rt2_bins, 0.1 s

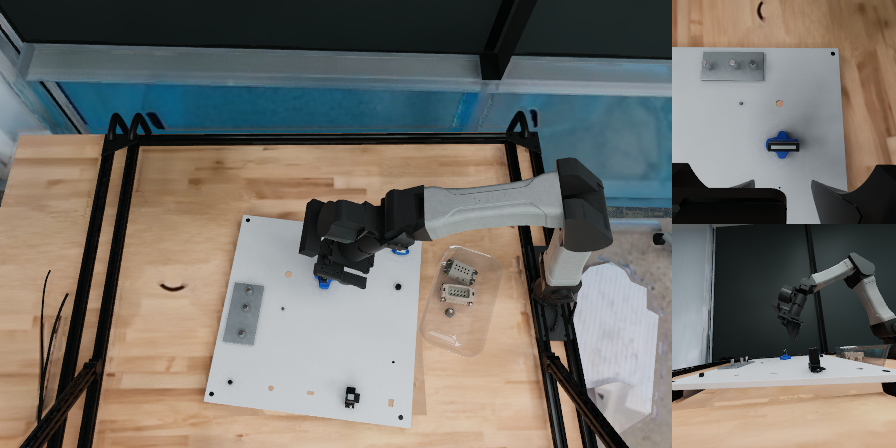R 411 -25 110, 46 -7 -88, -13 -99 1, 68. Camera 450 313 1056, -2 -41 -91, -100 1 2

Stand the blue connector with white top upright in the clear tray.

0 128 128 128 128 128 128 21
